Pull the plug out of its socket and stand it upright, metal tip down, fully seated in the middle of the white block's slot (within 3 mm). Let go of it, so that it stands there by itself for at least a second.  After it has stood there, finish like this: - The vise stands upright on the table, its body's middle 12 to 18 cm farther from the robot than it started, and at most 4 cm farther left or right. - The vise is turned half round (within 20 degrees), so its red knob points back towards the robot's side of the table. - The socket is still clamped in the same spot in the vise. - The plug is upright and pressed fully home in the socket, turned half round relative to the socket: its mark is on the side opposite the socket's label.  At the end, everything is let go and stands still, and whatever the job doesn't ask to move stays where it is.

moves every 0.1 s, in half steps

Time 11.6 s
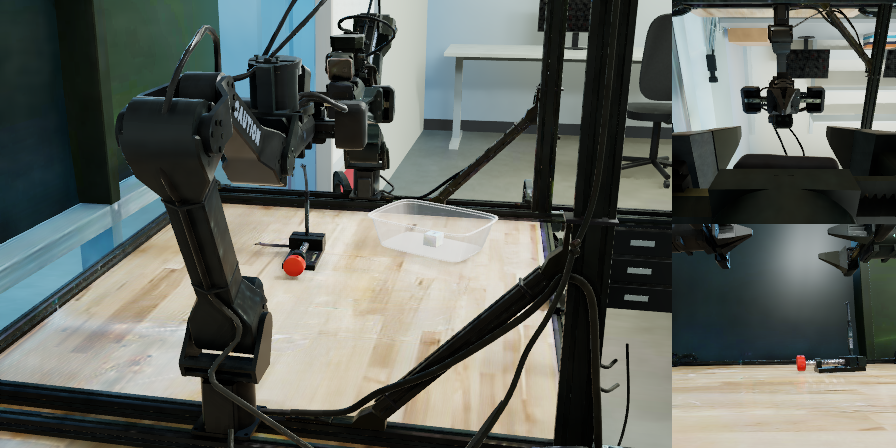C518 R492559575481502402598499481080

R495518524515498498495
R490536550531496493495
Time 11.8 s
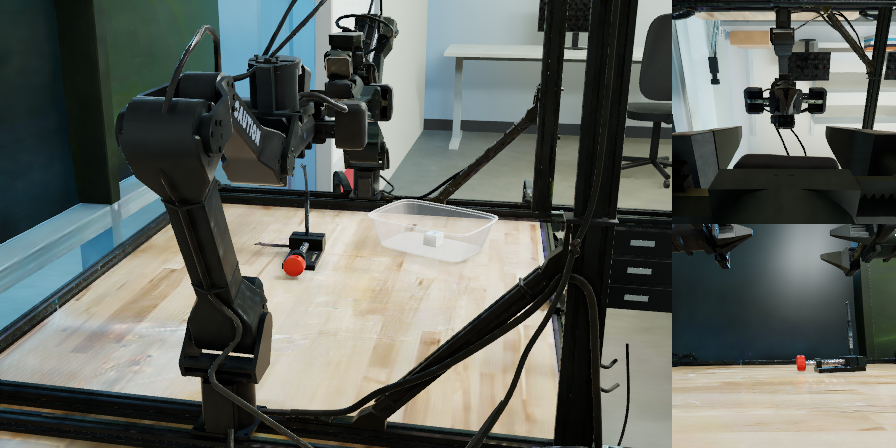C518 R491561578481508402598498481078

R493528539525498495500
R495526538523498496494
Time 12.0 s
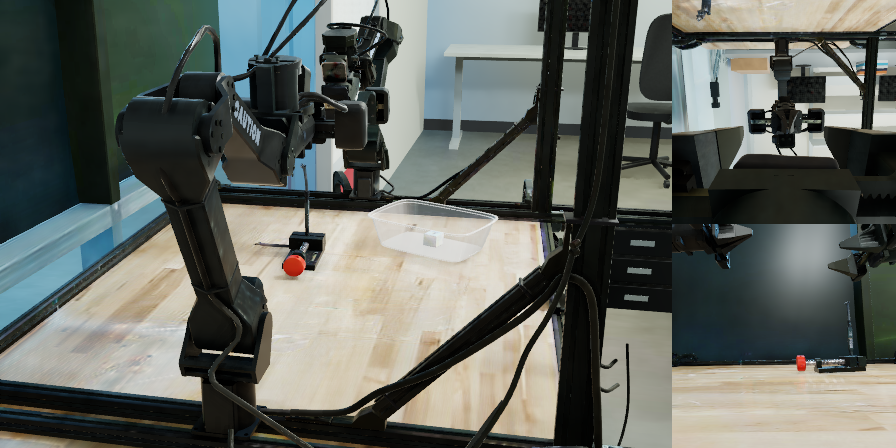C518 R491565582482517403598498481075

R492532549530498496494
R492528537523498496500
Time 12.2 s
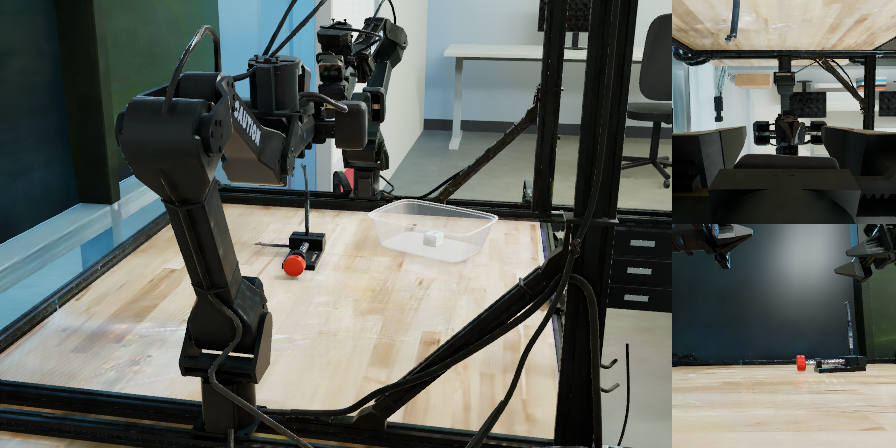C518 R490568587483528405598498482071

R495528538523496496494
R491532552530496496494
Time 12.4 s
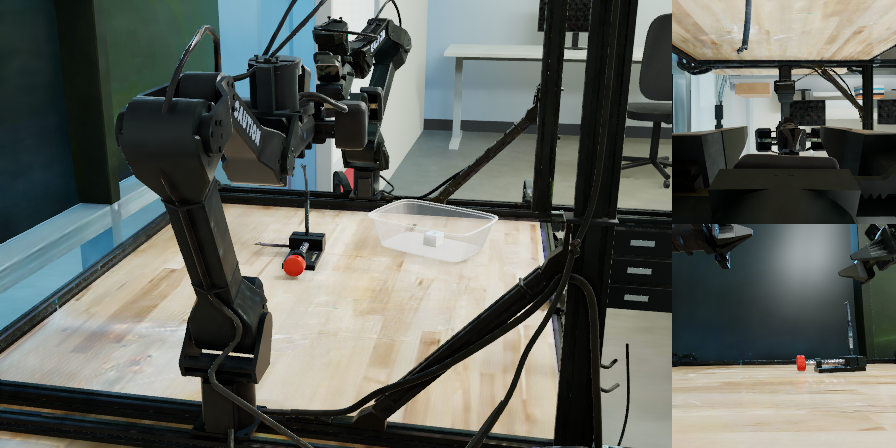C518 R489571591484535408598498482067

R495526538524496497500
R495528538526496496493
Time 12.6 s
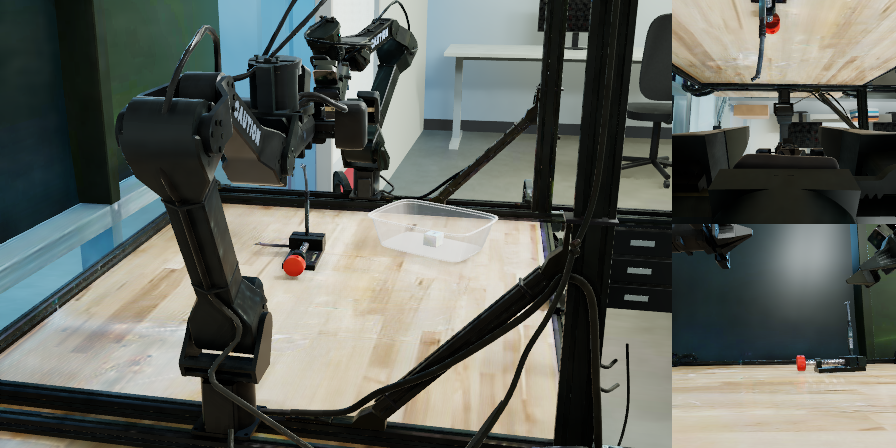C518 R488574595486543411599499483064

R492532549529496494494
R493526539523498496500
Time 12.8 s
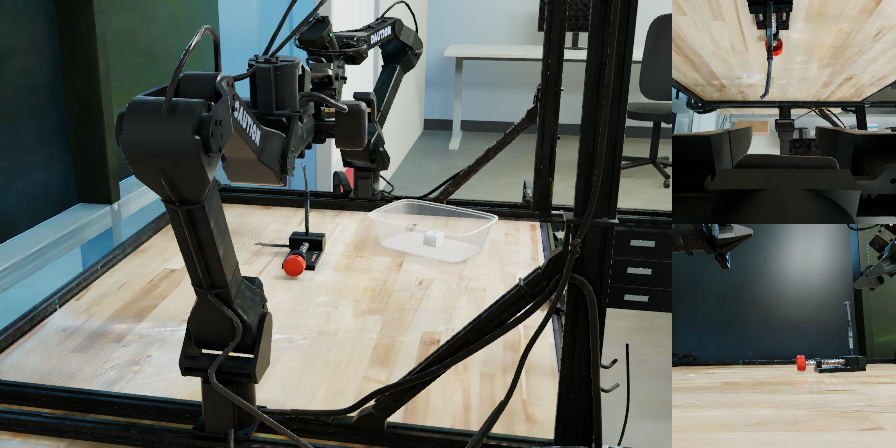C518 R487578600488553416599498485059

R494530536524498497494
R492538546532498495494
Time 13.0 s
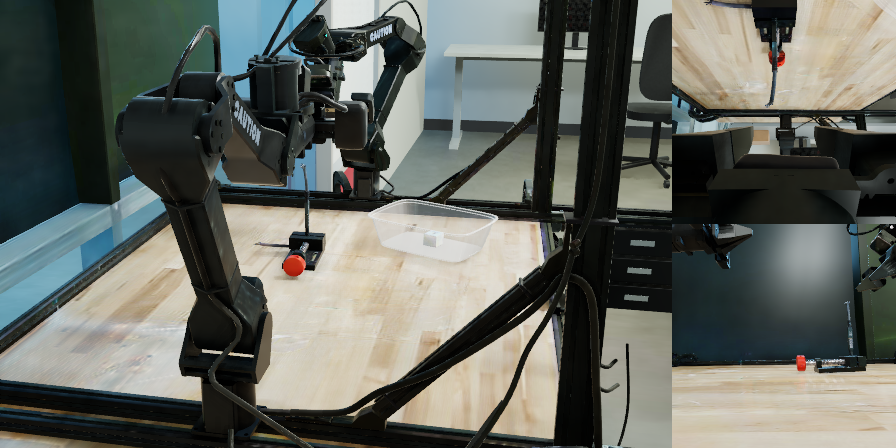C518 R486580604488559420599498484056

R491552545536498495491
R494552529533496497494
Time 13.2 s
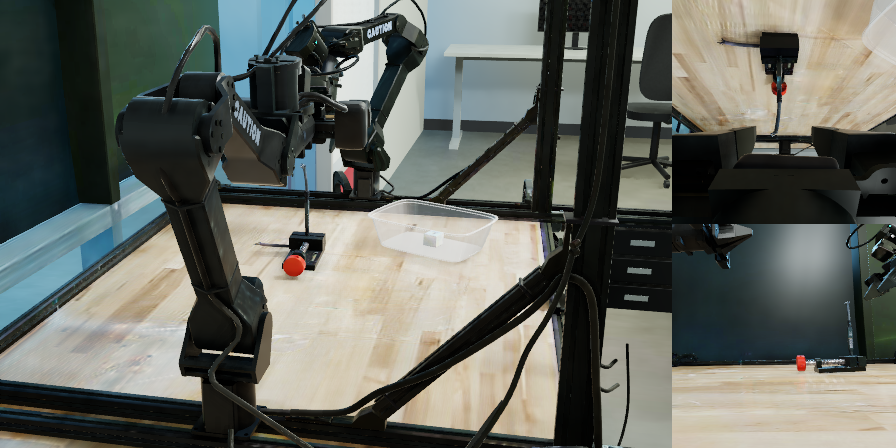C518 R486586608491569429599499485050

R496542516524498497500
R498534508519500496494
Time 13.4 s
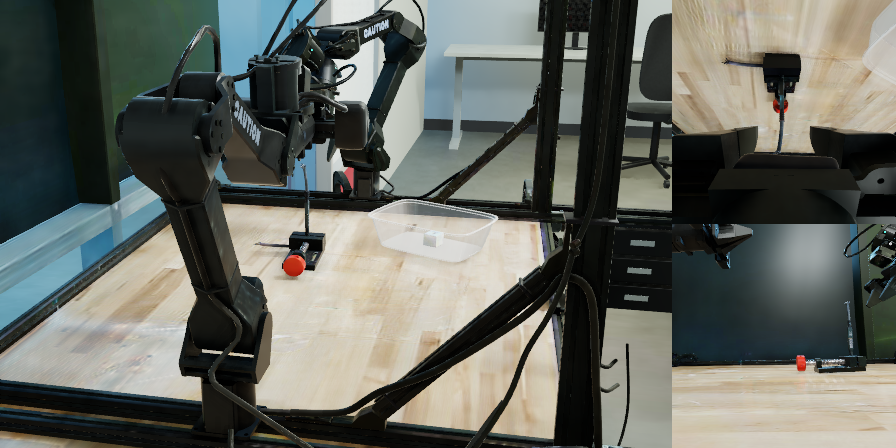C518 R485590609491575434599499486048

R500530500514500496494
R501528497511500498500
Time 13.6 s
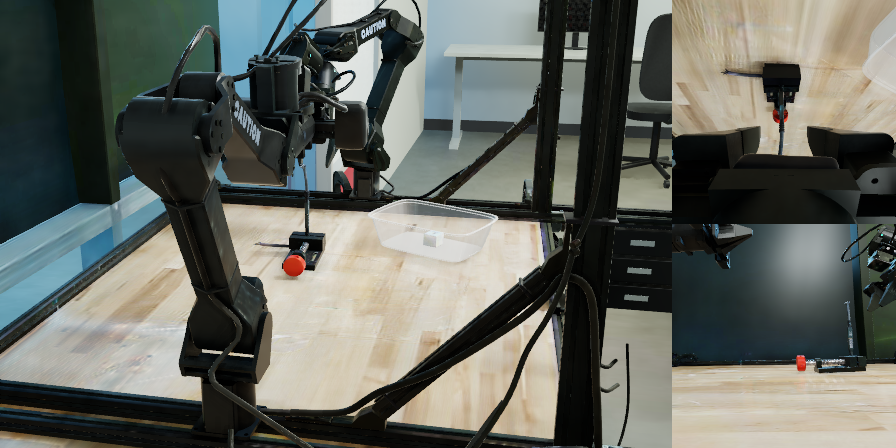C518 R485593609492578438599499486043

R501524497509498499500
R499518498507498500500
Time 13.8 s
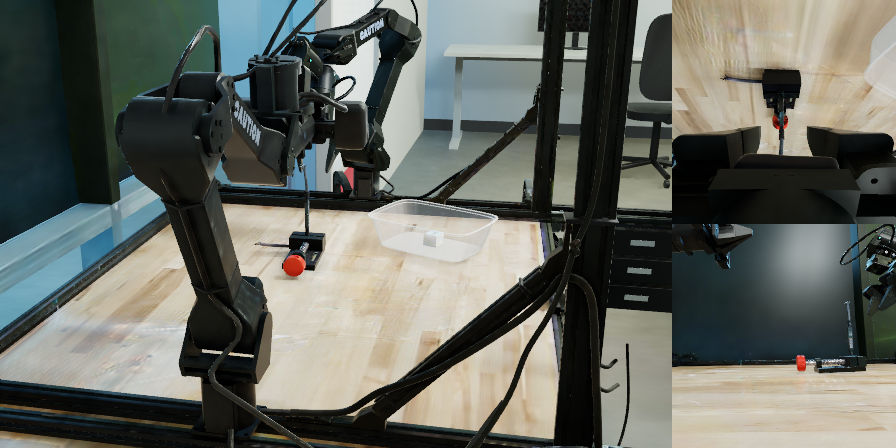C518 R485596609493580440599499486043

R499516498507500500500
R500514500506500499500
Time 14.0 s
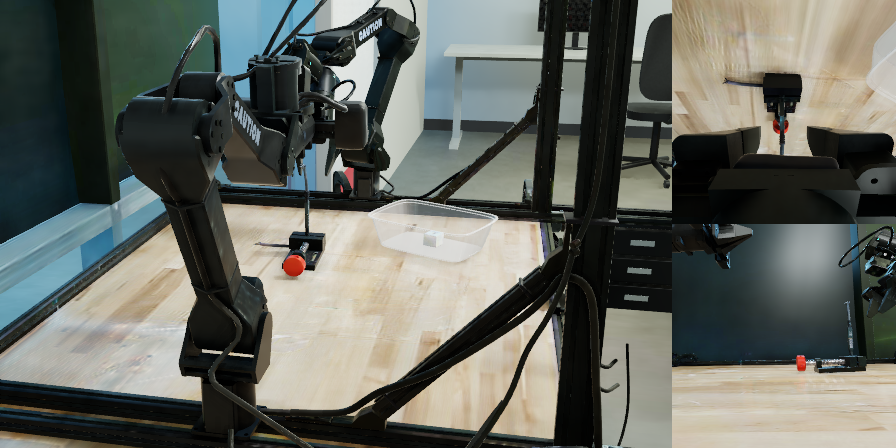C518 R485597609492581442599499486043

R502514499506500499500
R501512497
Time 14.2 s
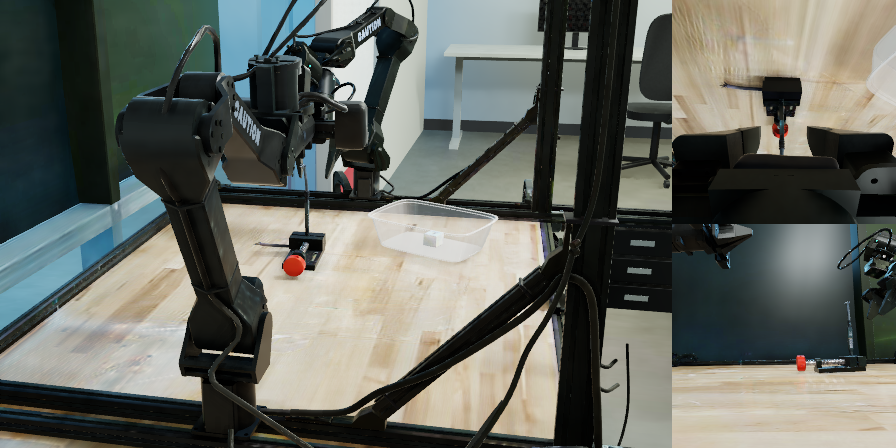C518 R485598609493582443599499486043

R501512497504500500500
R500508500
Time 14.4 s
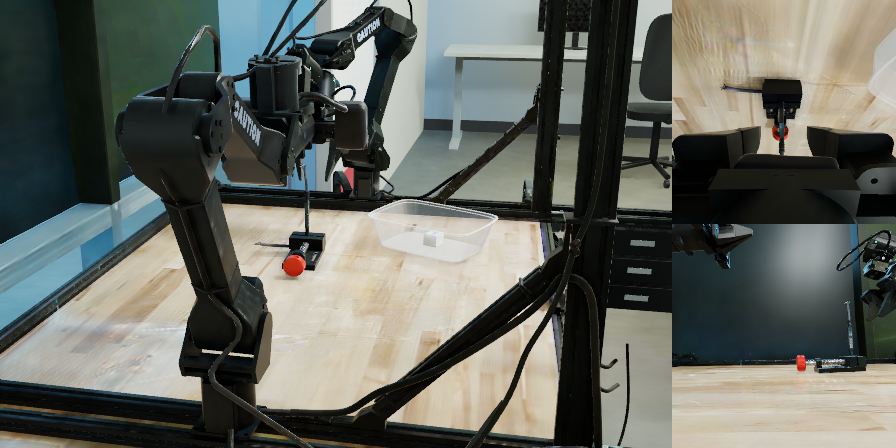C518 R485599609493583444599499486043

hold
hold
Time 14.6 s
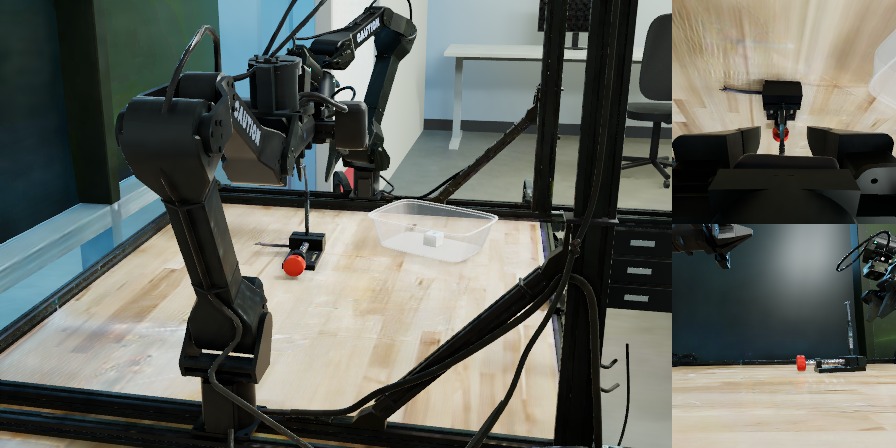C518 R485600609493583445599499486043

hold
R498512480500500500494
R493520460500500500494
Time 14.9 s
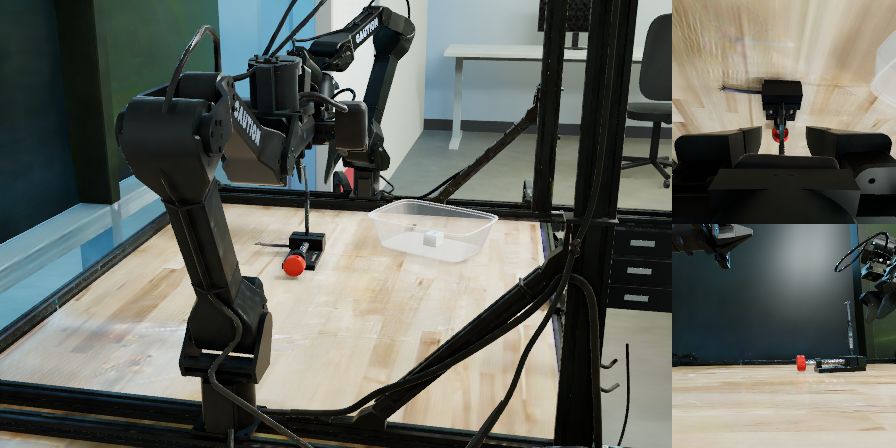C518 R485601607493583445599499486039

R491526450500500500490
R491526450500500500493
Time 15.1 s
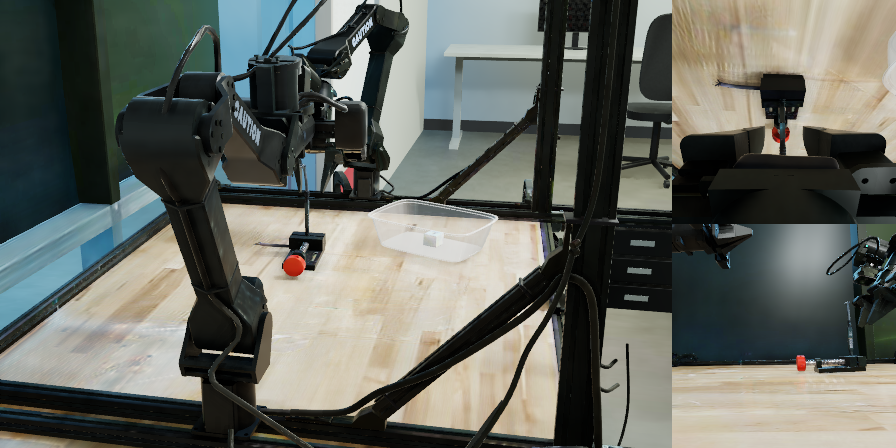C518 R484603603493583445599499486035

R493524453500500500490
R493520460500500500493
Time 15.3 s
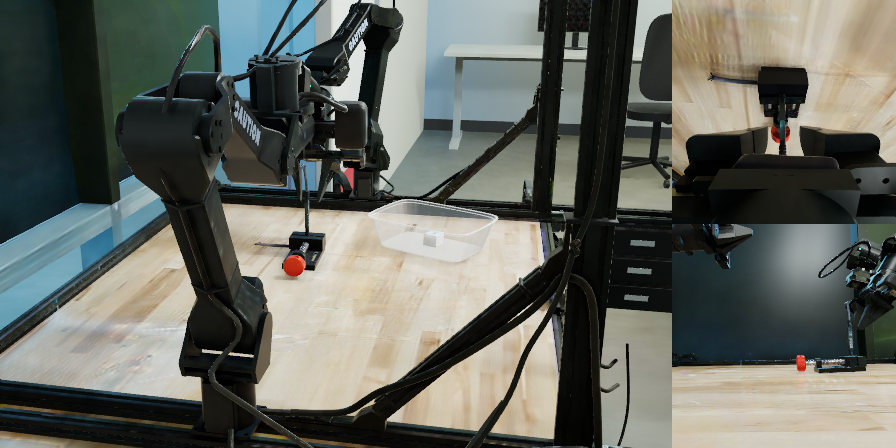C518 R483606597493583445599499486028

R495512475
R498506485500500500495
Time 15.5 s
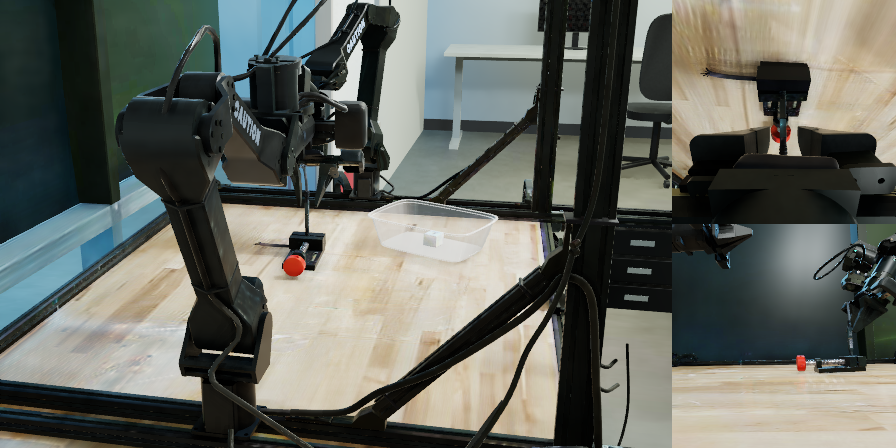C518 R483607595493583445599499486025

R499504491
R499502494500500500477
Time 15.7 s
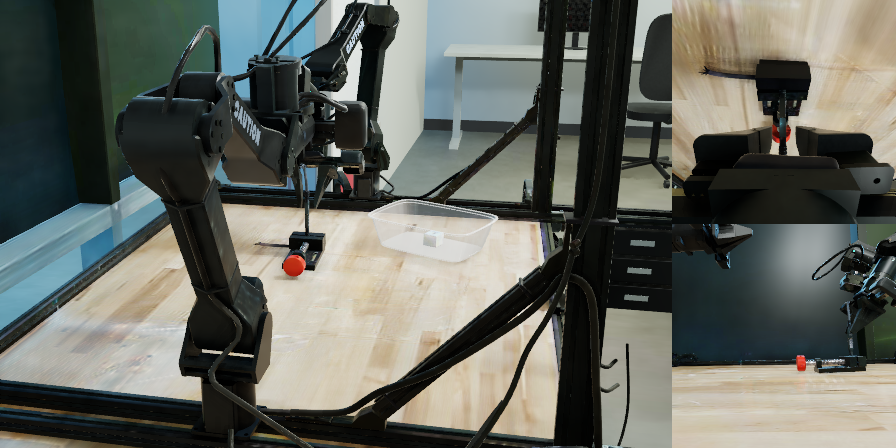C518 R483608594493583445599499486016

R499502498500500500479
R500500500500500500490
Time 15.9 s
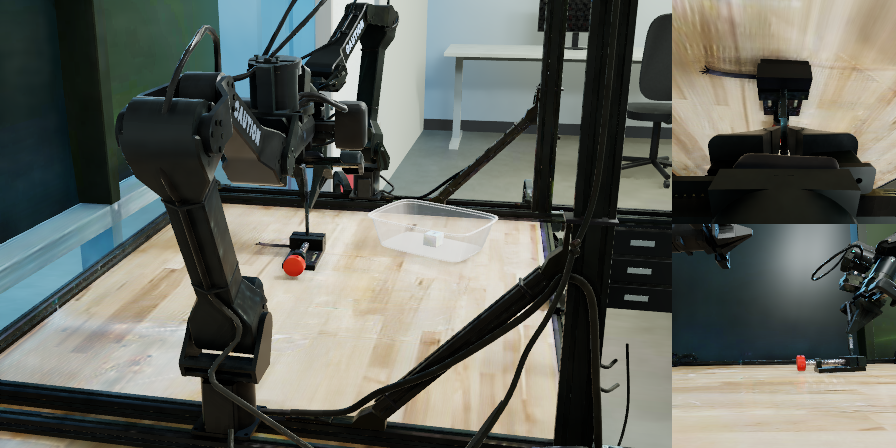C518 R483608594493583445599499486006

R500500500500500500495
R500500500500500500495
R500500500500498500495
R501490497
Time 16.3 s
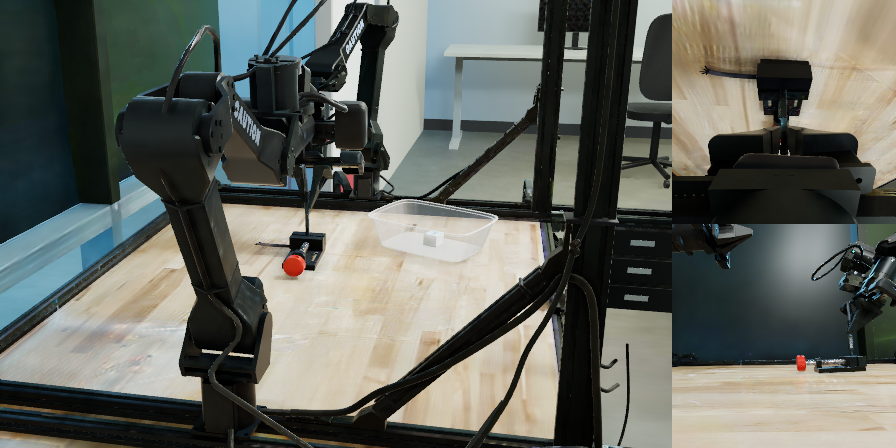C518 R483608594493583445599499486006

R500480496
R499470494
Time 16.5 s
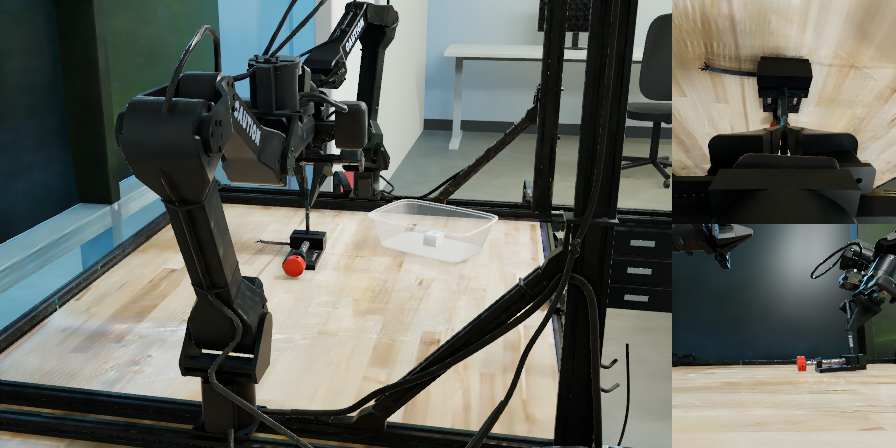C518 R483606593493584446599499486006

R499464494
R500474496
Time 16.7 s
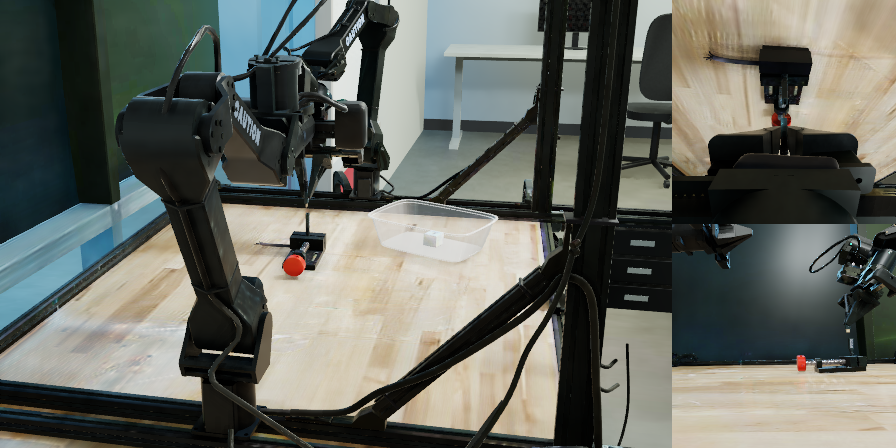C518 R482602593493583445599500487006

R502492499
hold
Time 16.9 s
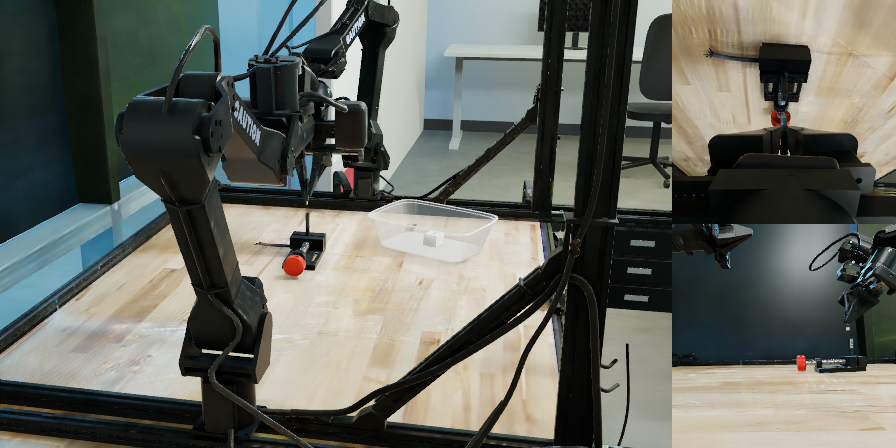C518 R482602593493583445599500487006

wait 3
R529500506502508499495
R558500515502516499495
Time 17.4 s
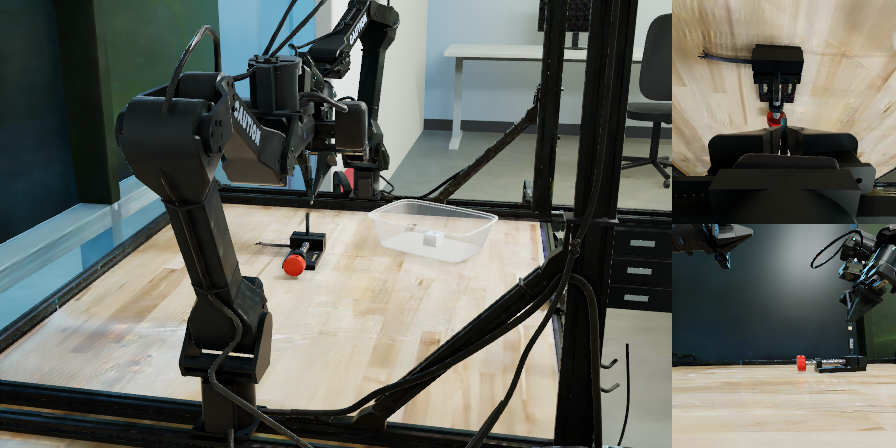C518 R486602593492583445599499484006

R571500518500520500495
R542500512500512500495
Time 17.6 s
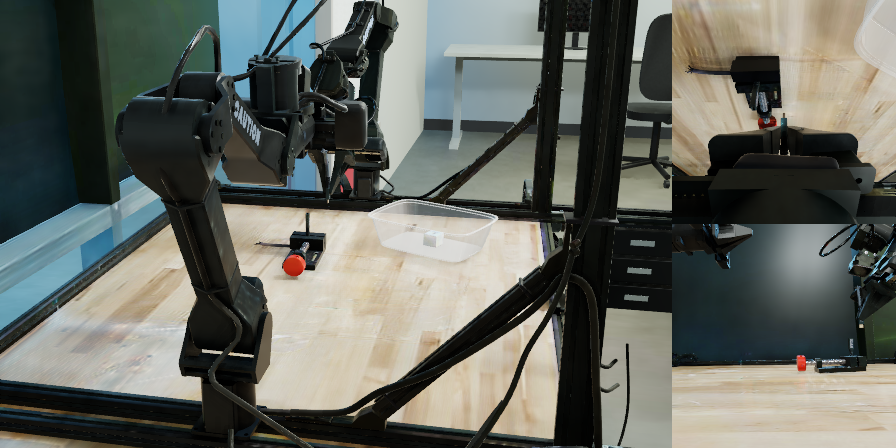C518 R492602595488584446597500477006

R542502512502512499495
R555500514500514500495
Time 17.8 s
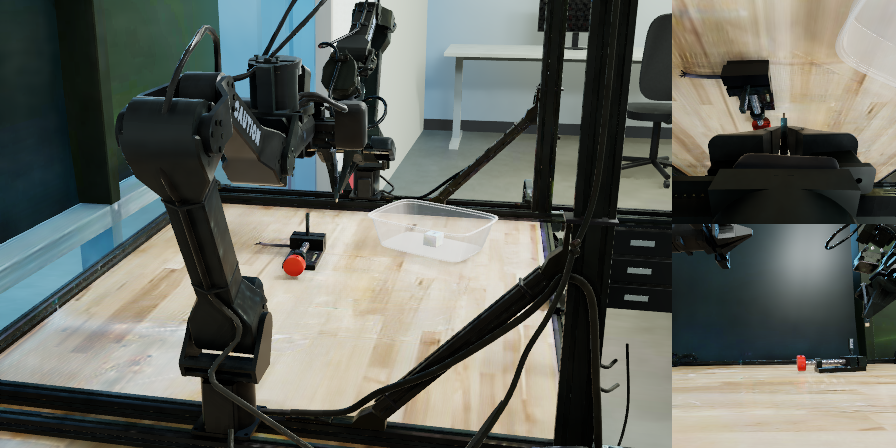C518 R497601596486584447597500475006

R571502518500518500495
R541500511500512500495
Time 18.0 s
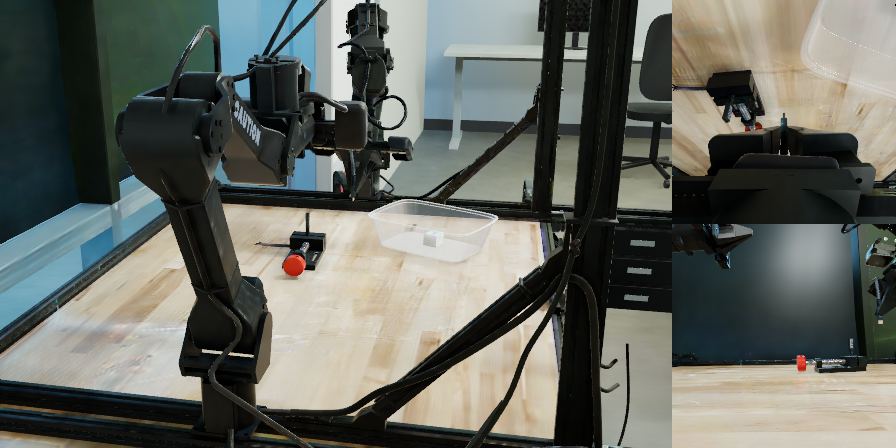C518 R503601598483583448595500468006

R542500512502512499495
R555498514502516499495
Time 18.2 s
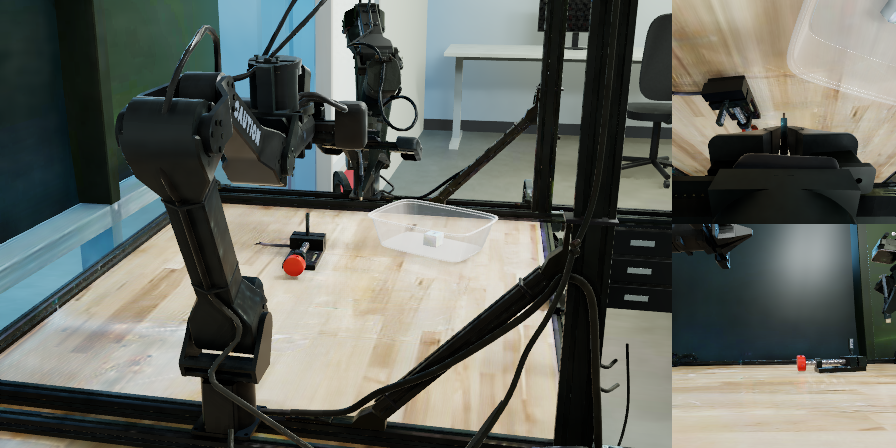C518 R507601599481584449594500466006

R571500518500520500495
R541500511500512500495
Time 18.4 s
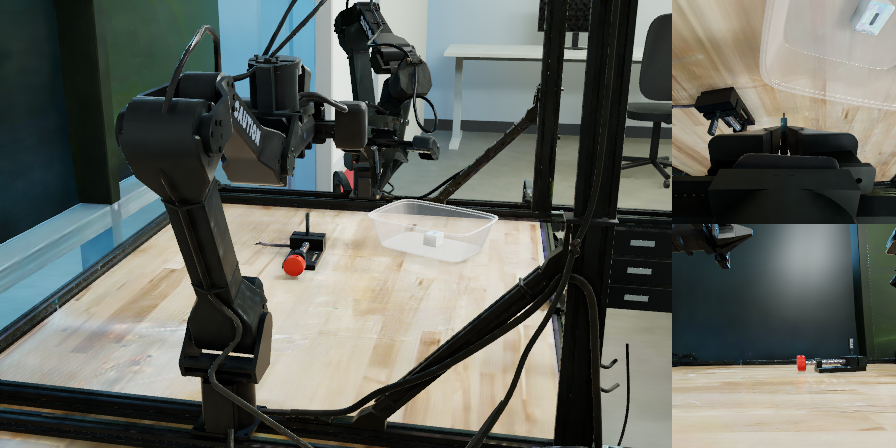C518 R513601601477584450591500459006

R543500510501510502495
R556500513501514502495
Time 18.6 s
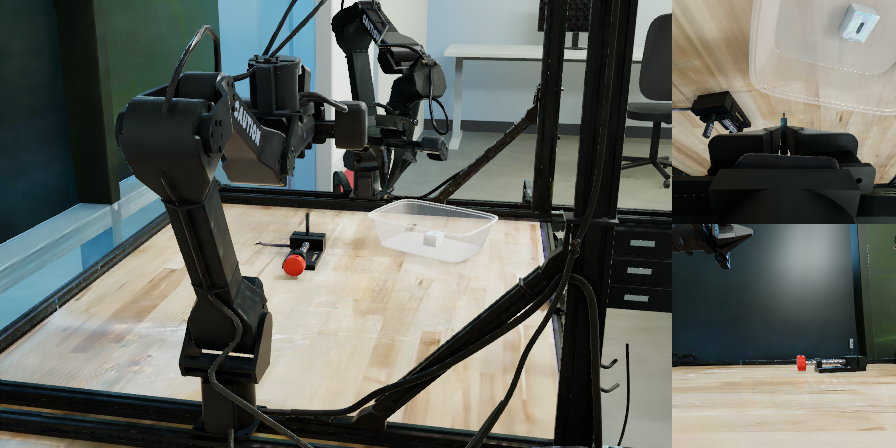C518 R518601602475584451590502457006

R571500518500520500495
R541500511500512500495
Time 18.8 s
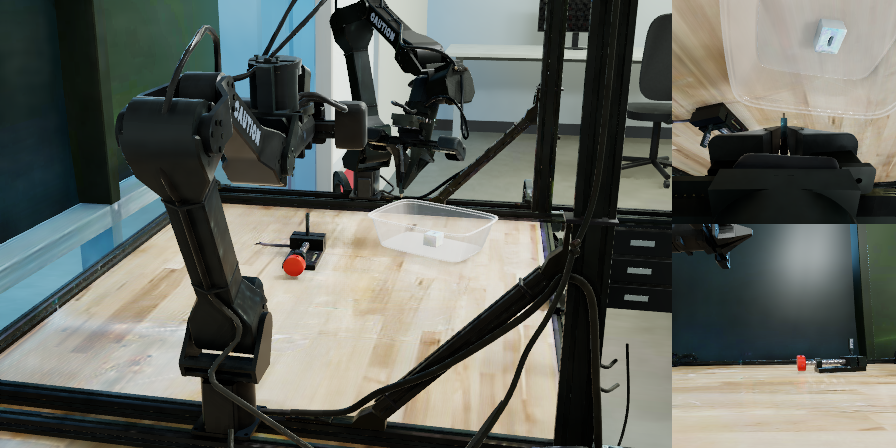C518 R524601604472584453587501450006

R543502510500510500495
R556506513502514499495
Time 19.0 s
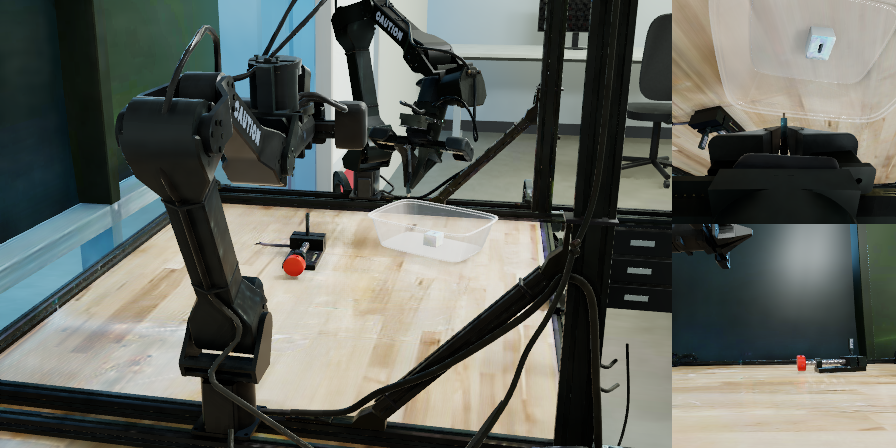C518 R528602605470584454586502448006

R567506516499518498495
R548524511500514500495
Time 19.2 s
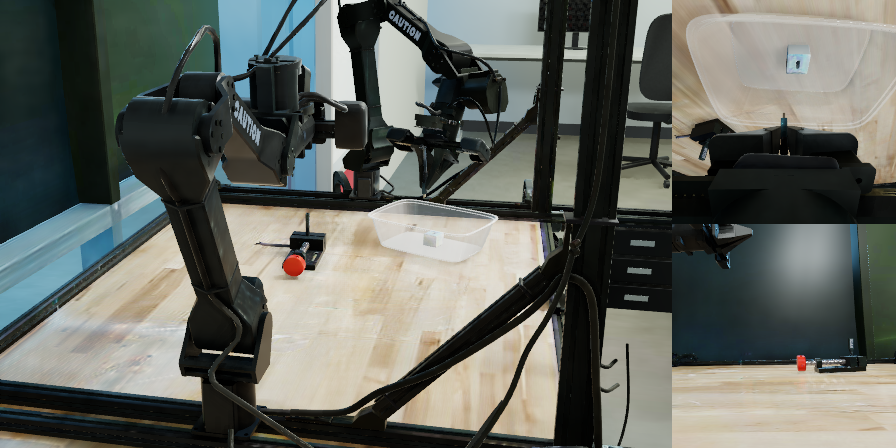C518 R535603607468584456582501443006

R530538508500508500495
R519542505
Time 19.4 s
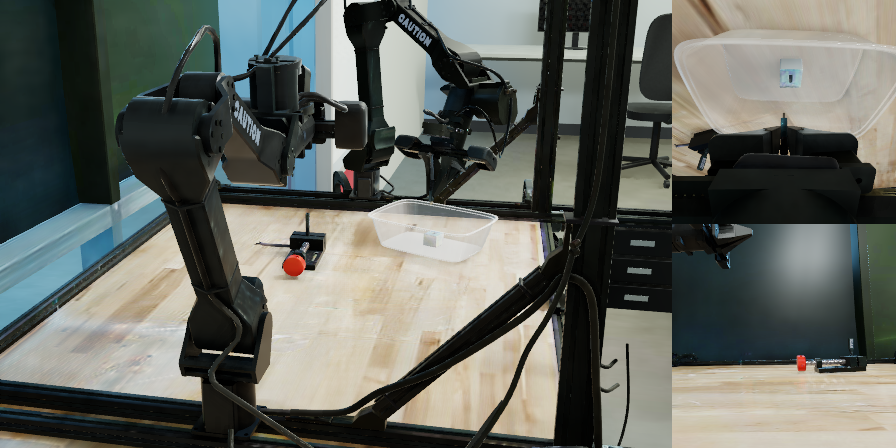C518 R537607608467584457581502441006

R511526503500504500495
R503522501
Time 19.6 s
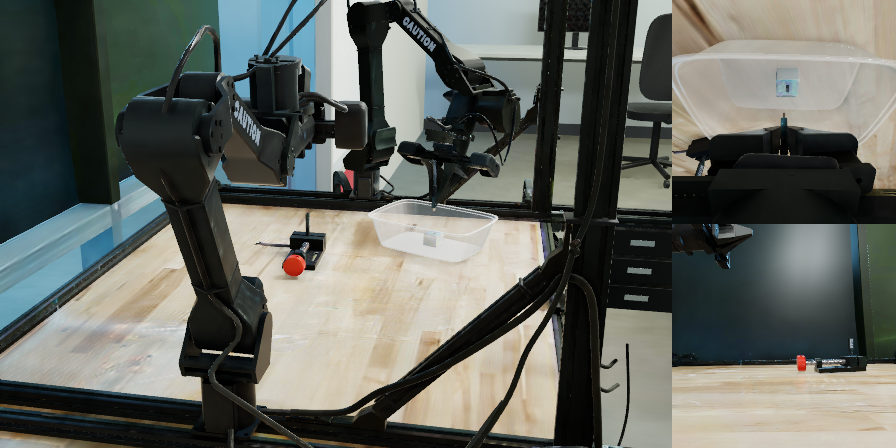C518 R538609608466584457580502440006

R500522500
R500522500
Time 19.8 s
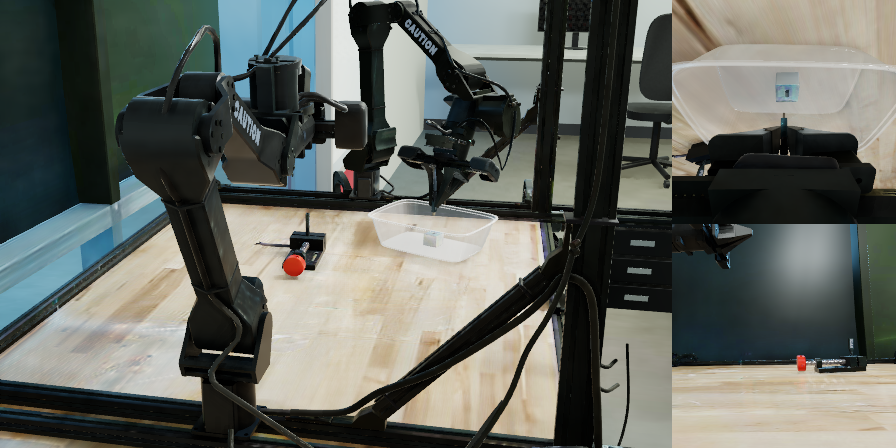C518 R538612608466584457580502440006

R498518501
R500514500
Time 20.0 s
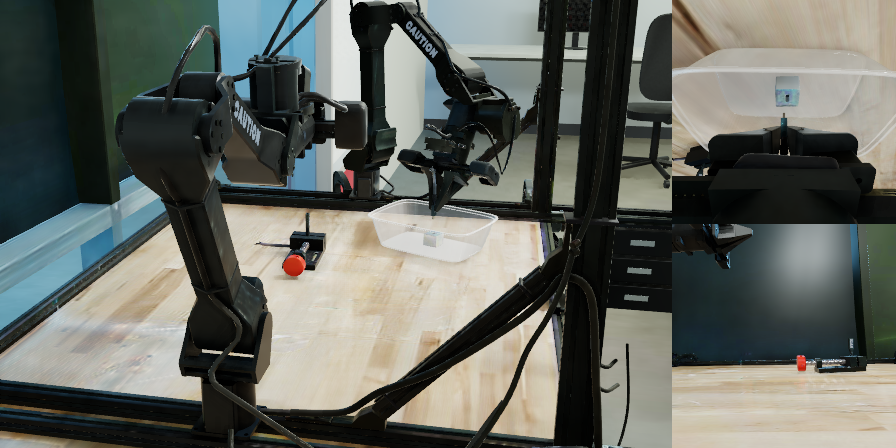C518 R538613608466584457580502440006

R498514501
R500512500
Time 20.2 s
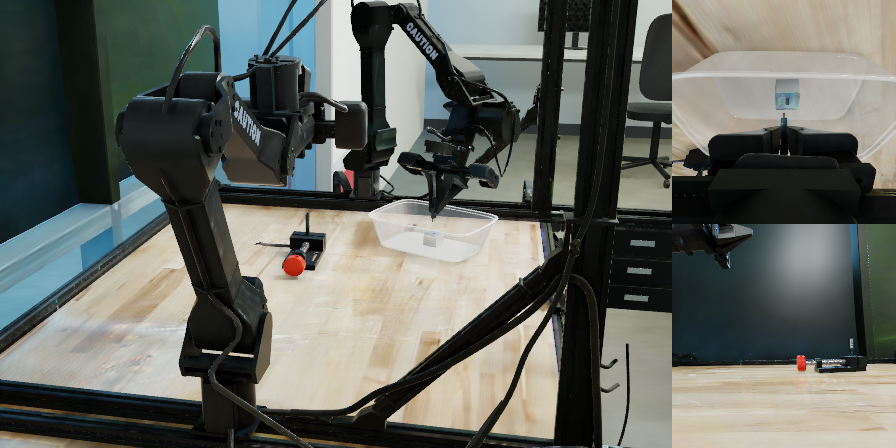C518 R538614608466584457580501440006

R500512500
R498512501
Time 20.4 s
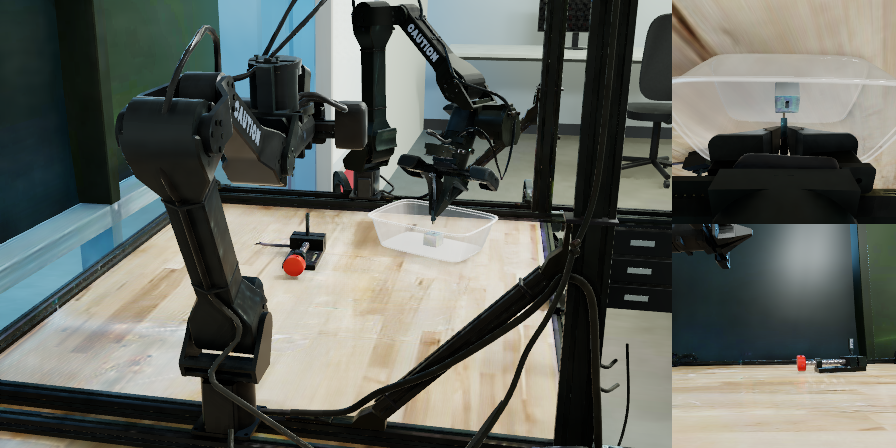C518 R538616608466584457580502440006

R498508501
R498504501
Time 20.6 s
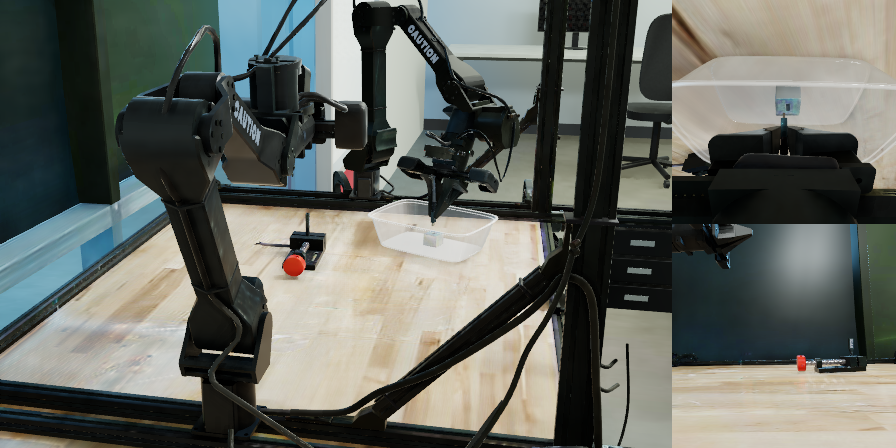C518 R538616608466584457580502440006

hold
hold
R498506497
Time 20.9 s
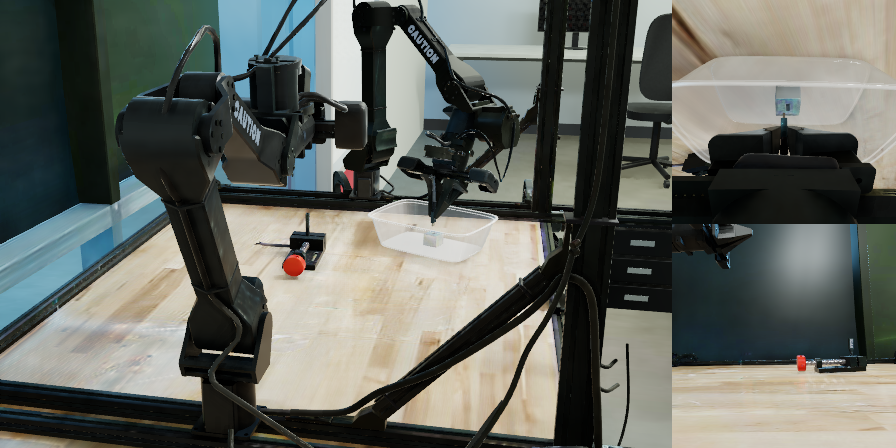C518 R538616608466584457580502440006

R497512495
R498510497
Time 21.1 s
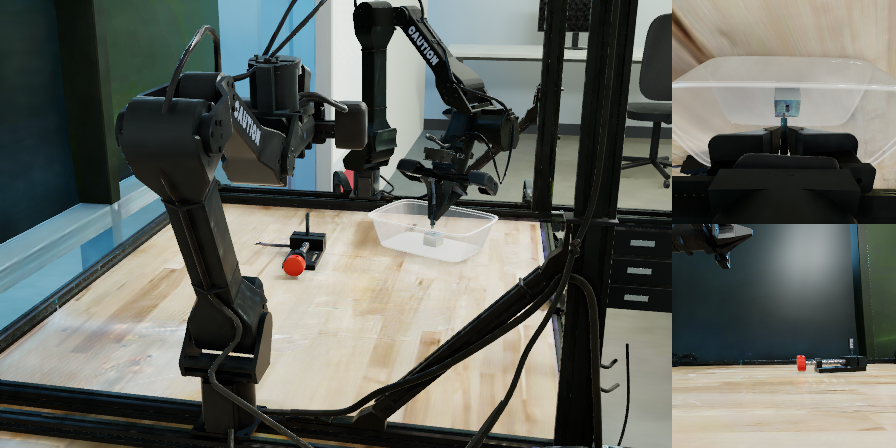C518 R538617607466584457580502440006

R499508498
R500508500
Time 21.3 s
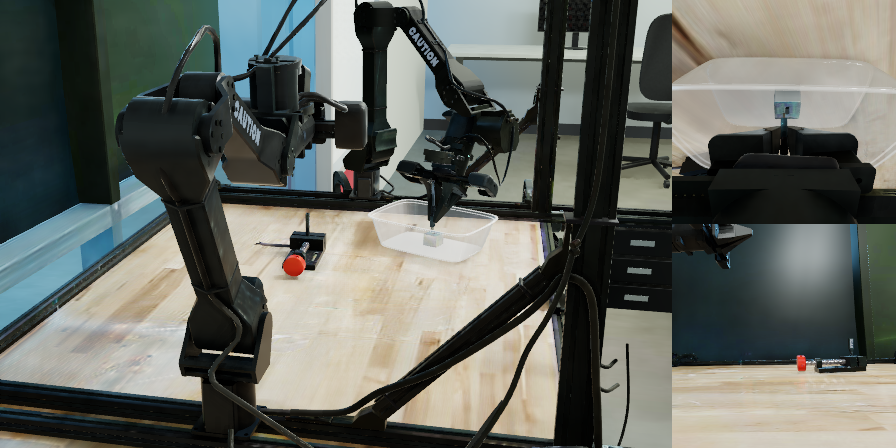C518 R538618607466584457580502440006

R500510500
R500512500
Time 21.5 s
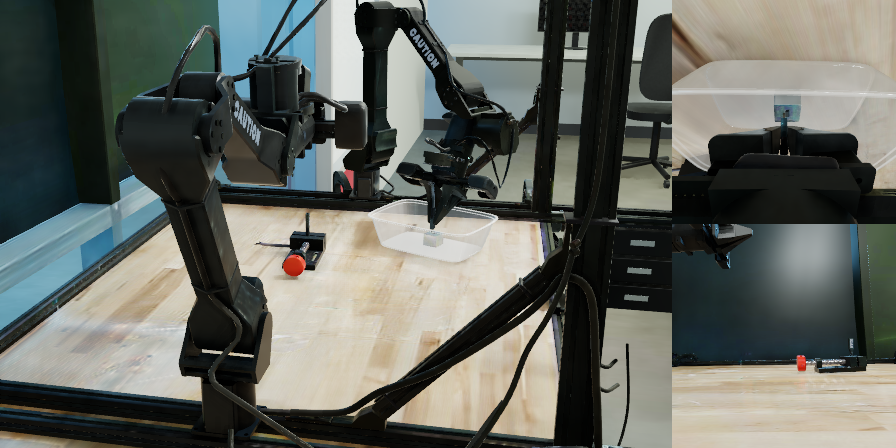C518 R538619607466584457580502440006

R500512500
R498512501
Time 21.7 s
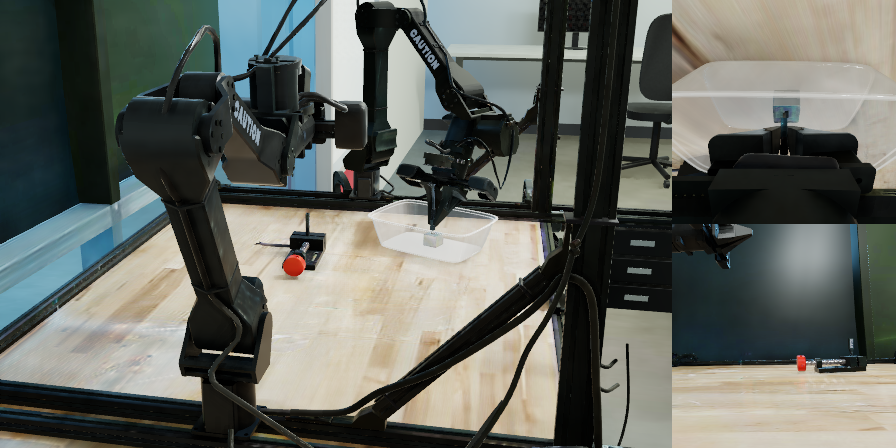C518 R538620607466583456580501440006

R499514503
R499510503
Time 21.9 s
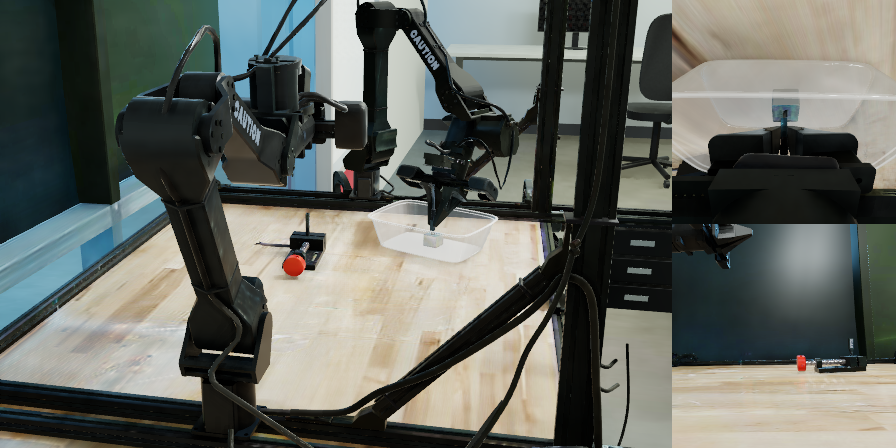C518 R538620607465582455580501440006

R498508504
R498508504
R498508504
R498508504
R499508505
R499508505
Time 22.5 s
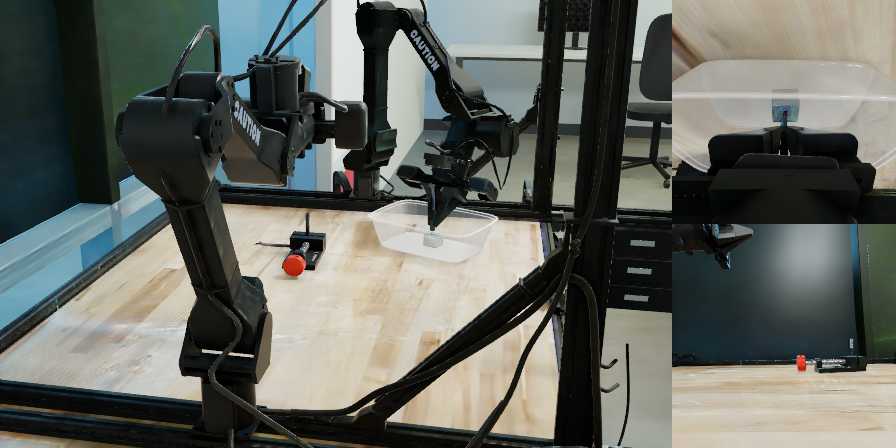C518 R538620606465582455580501440006

R498508504
R498508504
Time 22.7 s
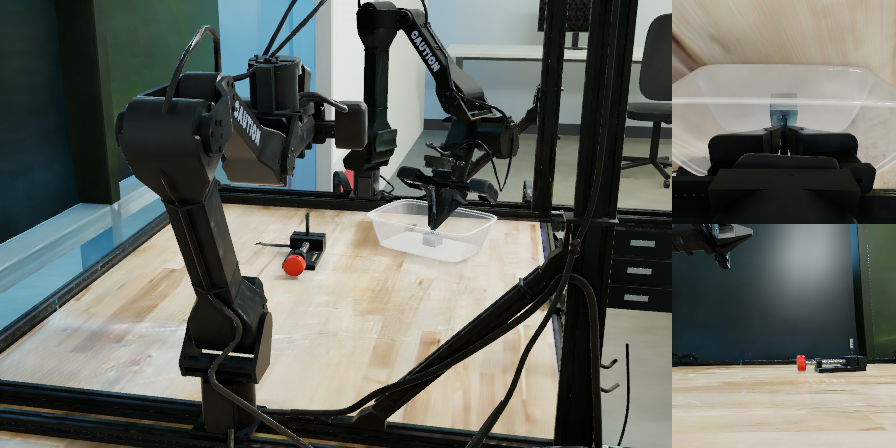C518 R538621607466583456580501440006

R498506504
hold
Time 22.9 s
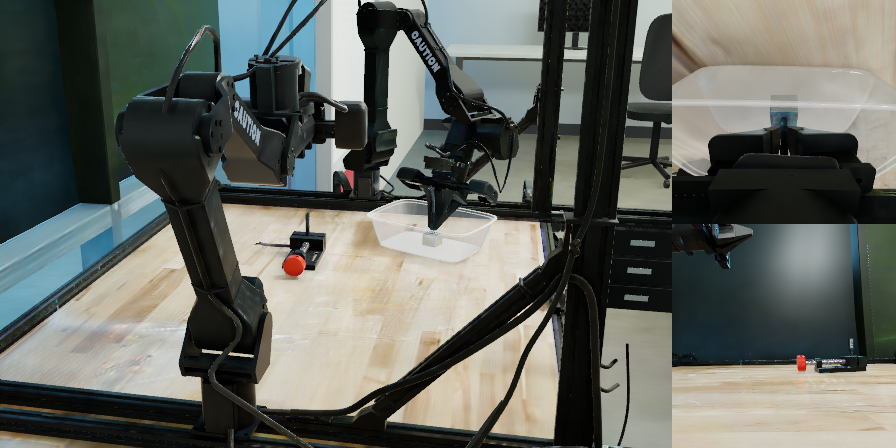C518 R538621607466583456580501440006

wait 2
R500500500500500500523
R500500500500500500523
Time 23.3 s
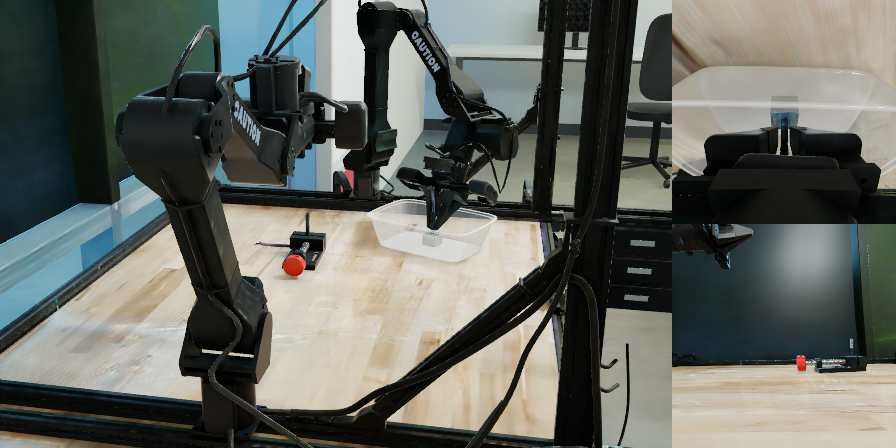C518 R538621607466583457580502440018

R500500500500500500518
hold
